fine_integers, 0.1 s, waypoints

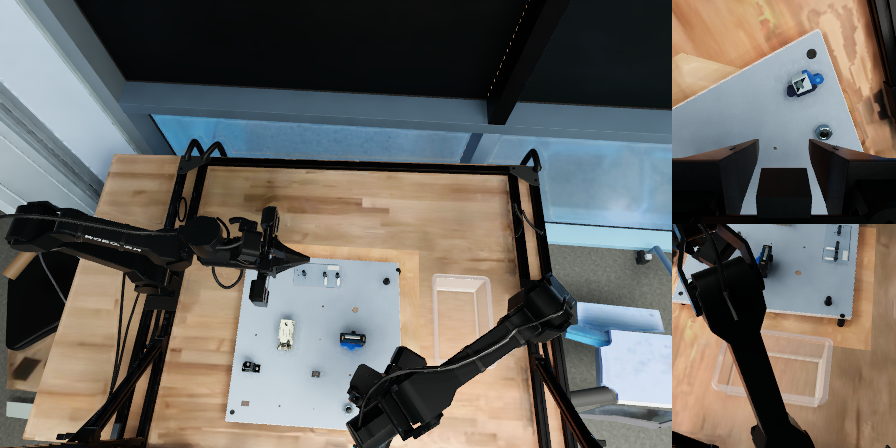R 372 236 120, 18 -8 -98, 44 90 0, 40. Camera 438 284 1039, 5 -41 -91, -100 -7 -2
37170,23612,12018,6580,28714,-621,3998

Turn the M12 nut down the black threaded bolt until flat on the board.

done
